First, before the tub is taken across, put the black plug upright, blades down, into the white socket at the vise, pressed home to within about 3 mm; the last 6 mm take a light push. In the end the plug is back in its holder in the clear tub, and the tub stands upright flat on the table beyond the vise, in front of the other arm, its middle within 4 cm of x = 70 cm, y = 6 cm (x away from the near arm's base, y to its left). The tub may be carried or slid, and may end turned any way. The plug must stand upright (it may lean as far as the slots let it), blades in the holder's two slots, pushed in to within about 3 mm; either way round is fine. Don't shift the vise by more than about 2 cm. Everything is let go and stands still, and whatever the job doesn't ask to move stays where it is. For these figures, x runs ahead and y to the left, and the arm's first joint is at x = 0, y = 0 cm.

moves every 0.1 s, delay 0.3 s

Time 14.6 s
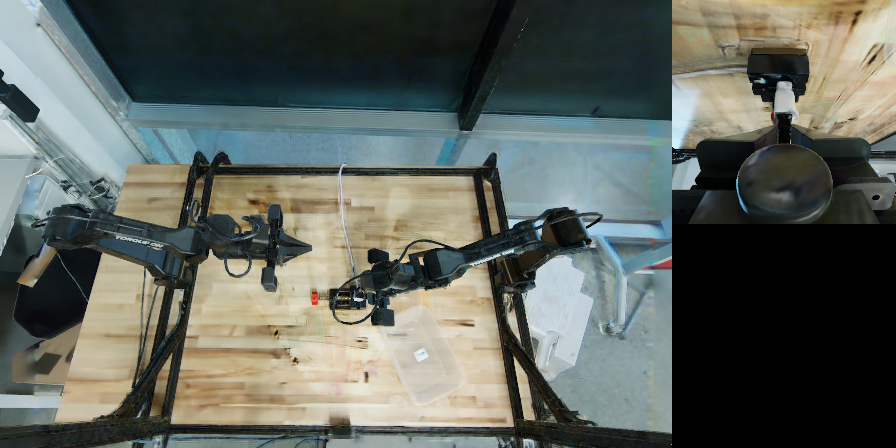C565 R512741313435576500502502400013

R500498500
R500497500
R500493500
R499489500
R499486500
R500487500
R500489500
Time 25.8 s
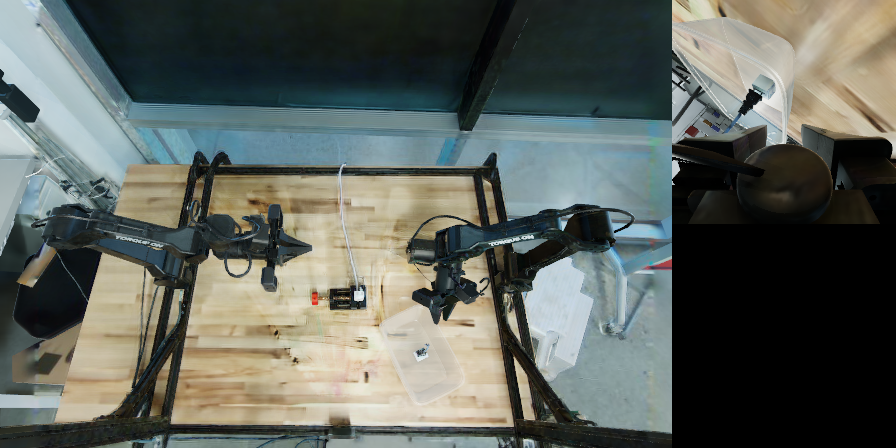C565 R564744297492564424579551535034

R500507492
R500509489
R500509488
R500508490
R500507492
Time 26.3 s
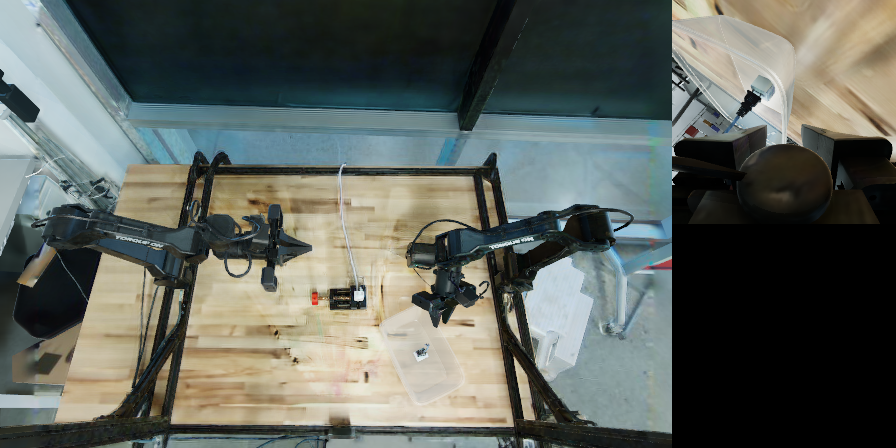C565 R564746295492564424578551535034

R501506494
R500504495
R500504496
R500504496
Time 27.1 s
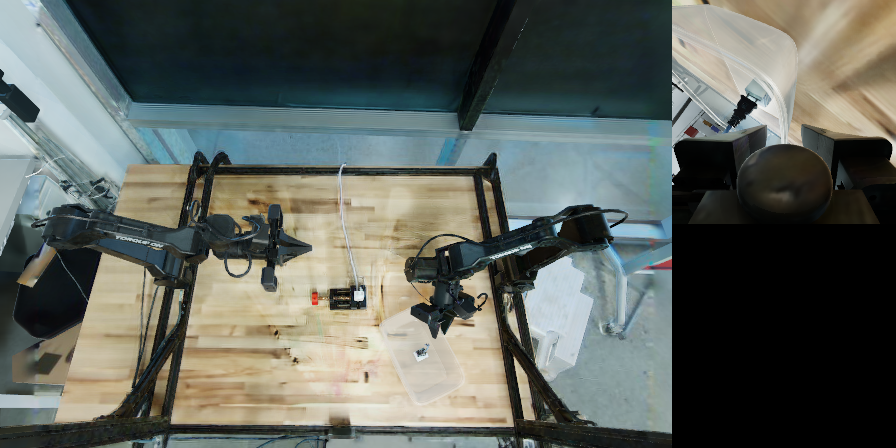C565 R564751289492564424578551535034

R501501499500500500466
R500500500500500500478
R500500500500500500495
R500500500500500500495
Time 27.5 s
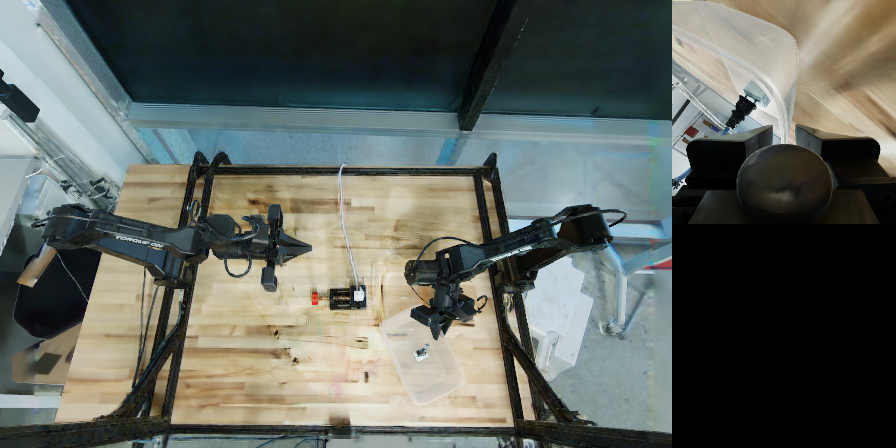C565 R564751288492564424578551535022

R500500500500500500495
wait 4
R500498500
R499495500
R494489497500503500495
R488485495500506500495
R478485491500511500495
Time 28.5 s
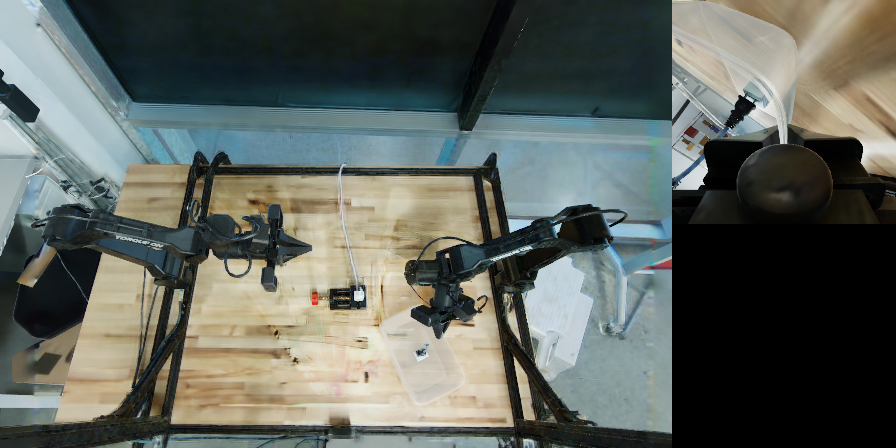C565 R564751288492564424579551535005

R471487489500514500495
R466492487499516500495
R464495487499516500495
R475498491500512500495
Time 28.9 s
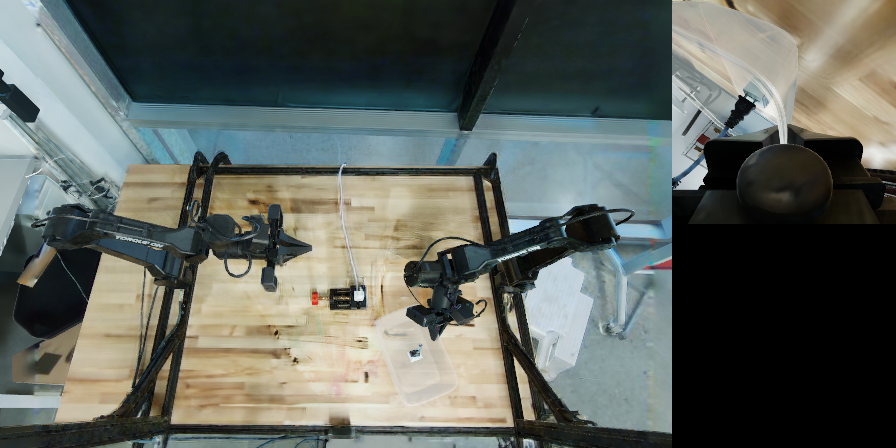C565 R558746286484565425582551526005

R475499491500512500495
R469500489500514501495
R473498490500512501495
R474498491500511500495
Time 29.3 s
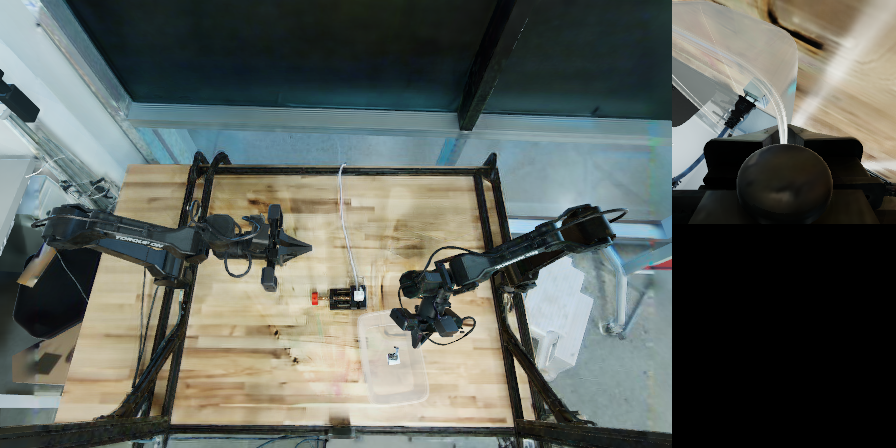C565 R547744282471564429586550510005

R469500491501513500495
R472499492500512500495
R471498492500512501495
R468499491500513500495
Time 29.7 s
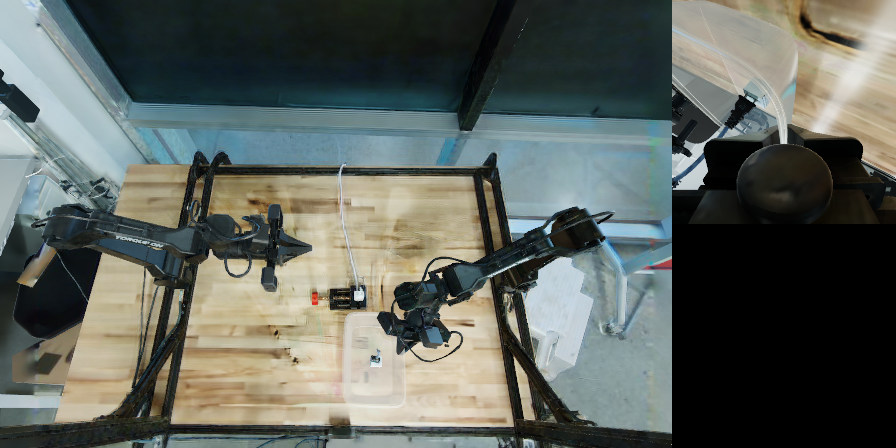C565 R535745277458565436586551495005

R471498492500512500495
R471499493500512500495
R467499493500513501495
R470498494500512501495
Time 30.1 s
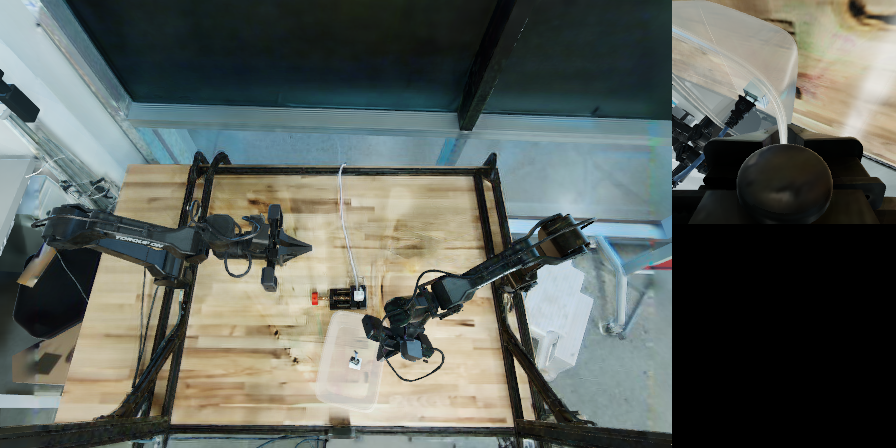C565 R523745274448565445584550479005

R470499495500512500495
R466499495500513500495
R470499497500513500495
R470499498500513500495
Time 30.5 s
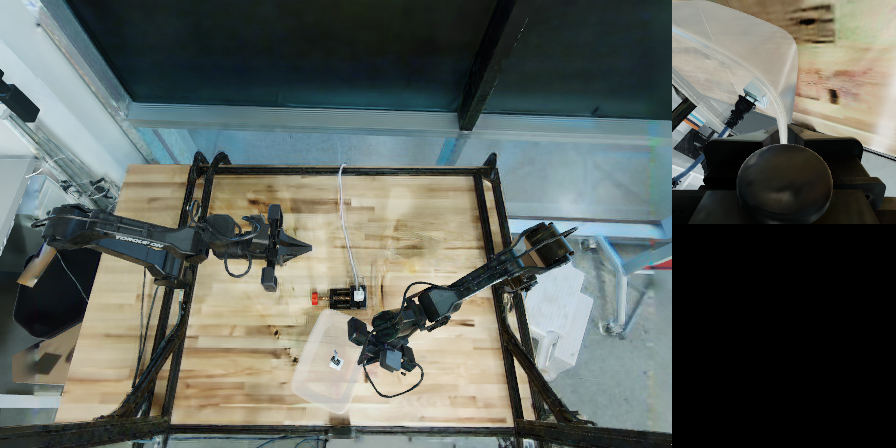C565 R513745272440565454580550467005

R466499498500513500495
R469499499500512501495
R469499501500512500495
R465499503500514500495
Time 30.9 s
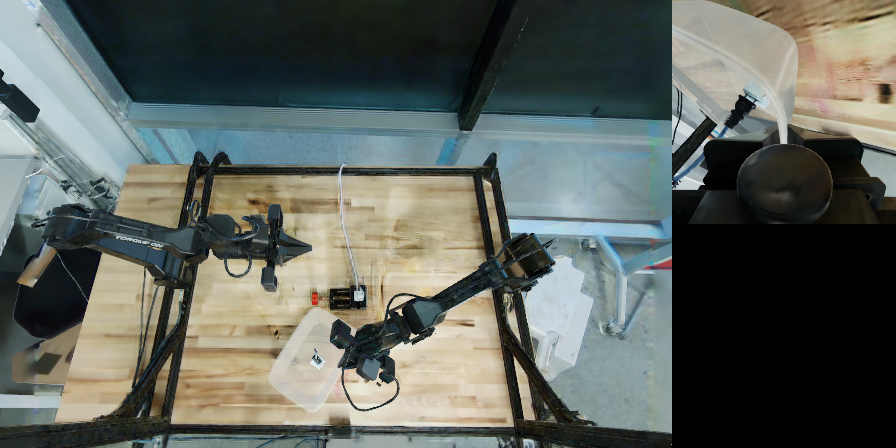C565 R499745270432565466572550453005

R469498502500512500495
R470499506500512500495
R466498508500513501495
R471498508500512501495
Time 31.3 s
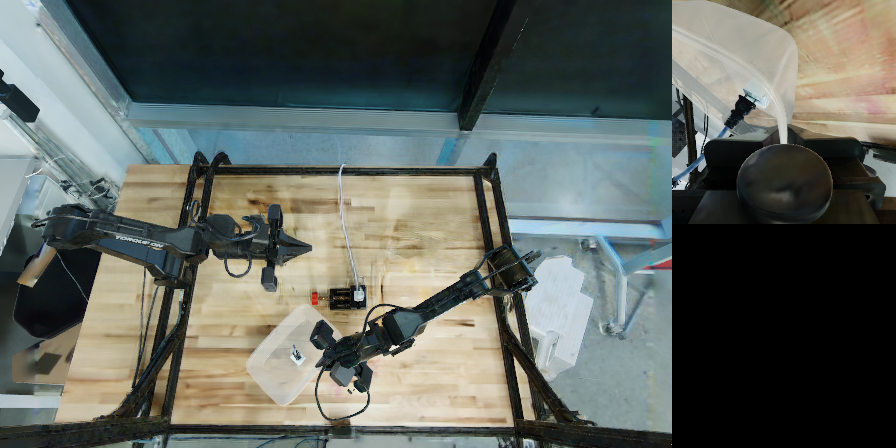C565 R486745270427565479563550440005

R472498511500512500495
R469499515500513500495
R474499514500512500495
R477499518500509500495
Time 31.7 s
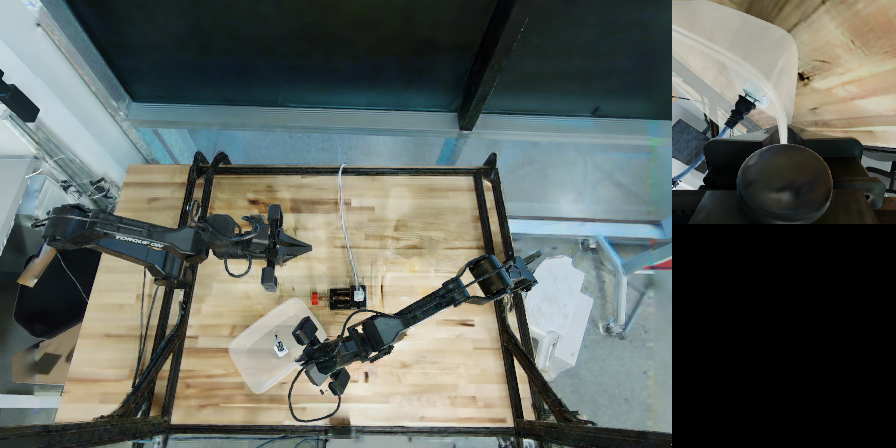C565 R474745273425565492552551431005

R477499524500508500495
R481498522500506501495
R486501523500504501495
R489503522
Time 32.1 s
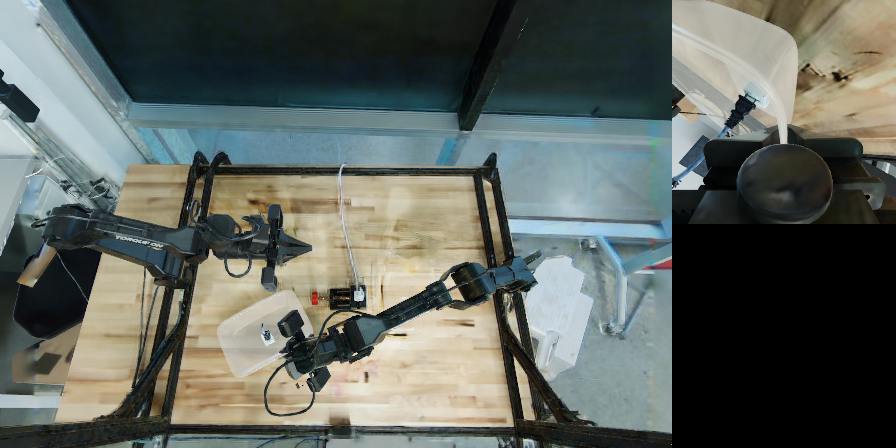C565 R464746280425566503541551424005

R491503522501501500495
R493503519
R496505513
R497506511
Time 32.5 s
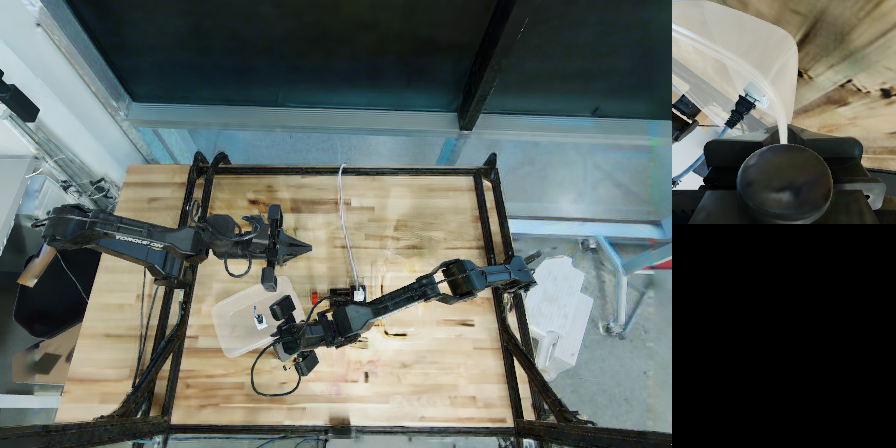C565 R458747289425565507537551422005

R498506510
R499503506
R499503503
R500504502
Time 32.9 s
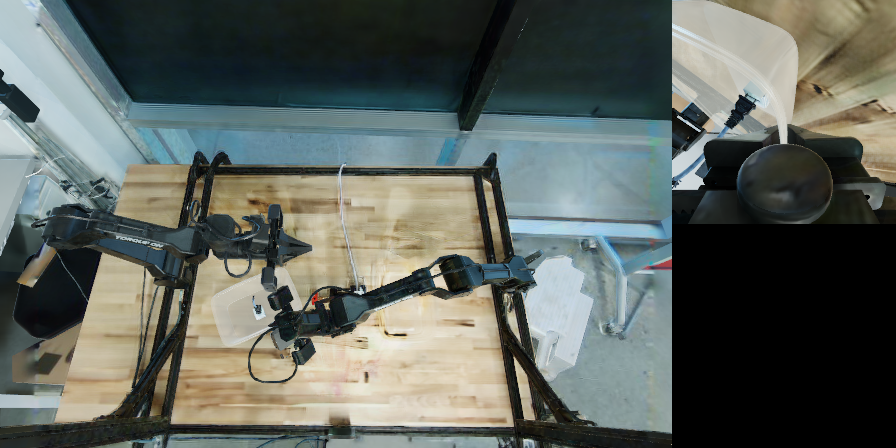C565 R456749295425565508536551422005

R500505504
R499504503
R499503502
R499502502
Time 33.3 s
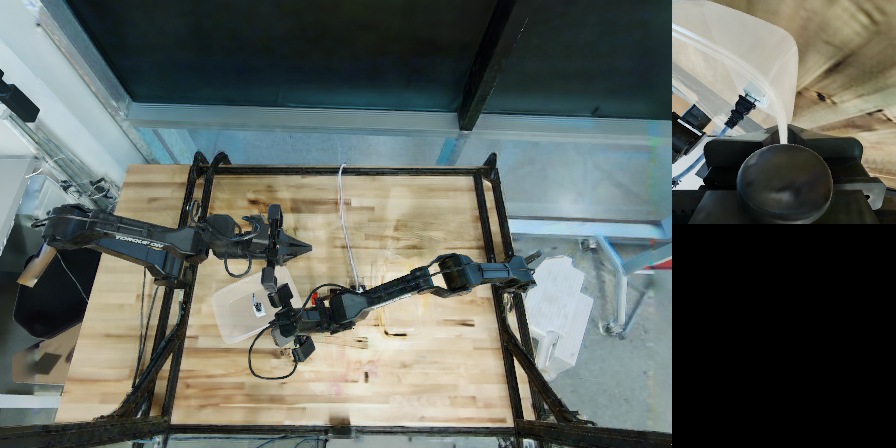C565 R456751296425565508536551422005

R500503501
R500503501
R500502501
hold
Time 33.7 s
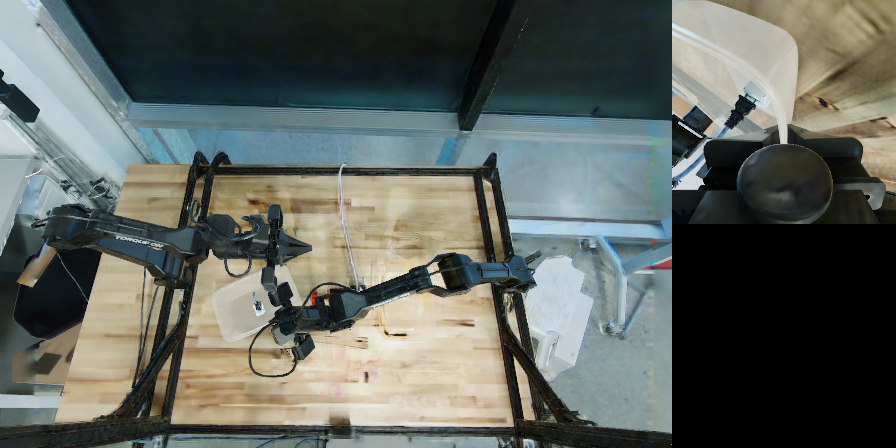C565 R456752297424565508536551422005

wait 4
R500501500500500499526
R501501500500500499526
R500499500499500500520
hold
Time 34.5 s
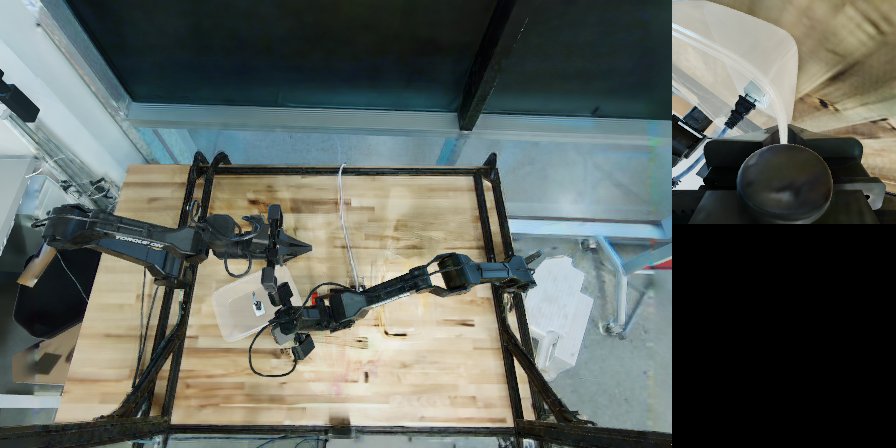C565 R456752298424565508536551422007

R499498499
hold
hold
R503498500
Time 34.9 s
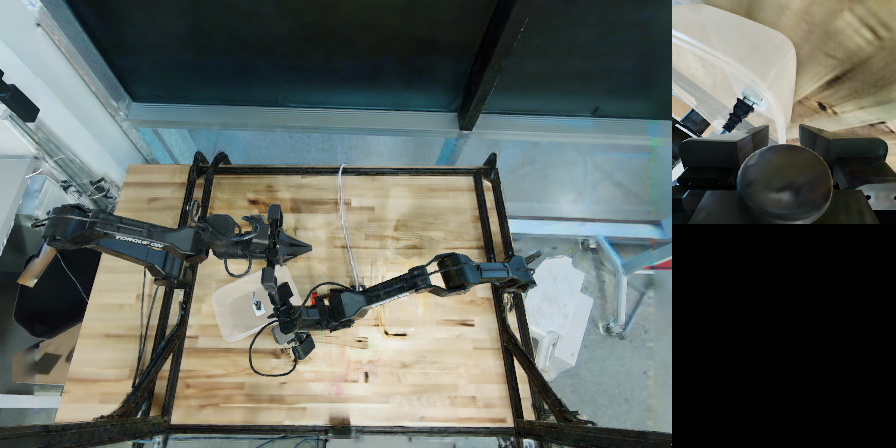C565 R456752298425566507537551422029

R506497500
R511491499
R515487498
R520482498
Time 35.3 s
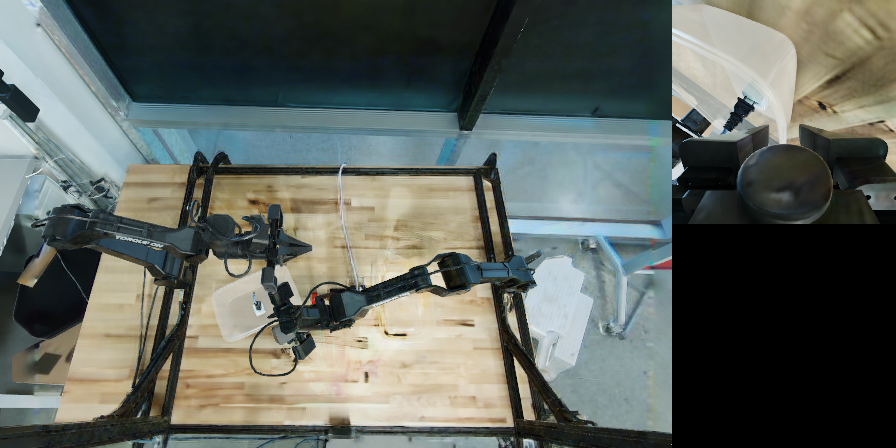C565 R457752298425566507537551422029

R522481498
R521482498
R518484498
R513489499
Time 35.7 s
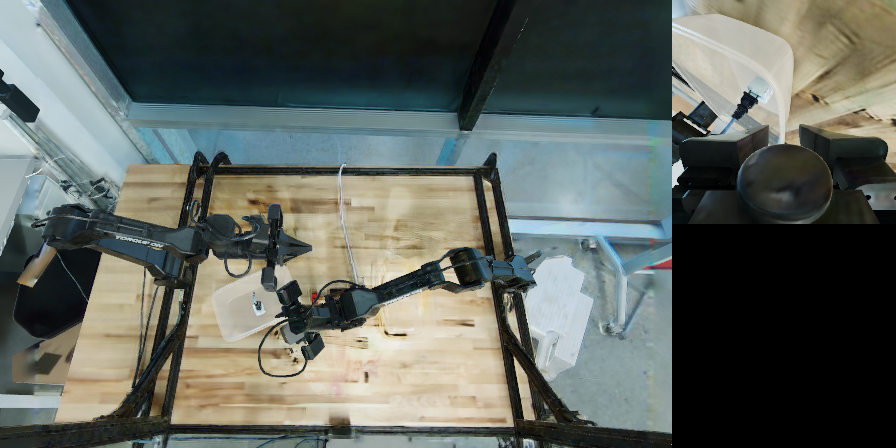C565 R463746297425566507537551422029

R509493500
R504497500
hold
hold
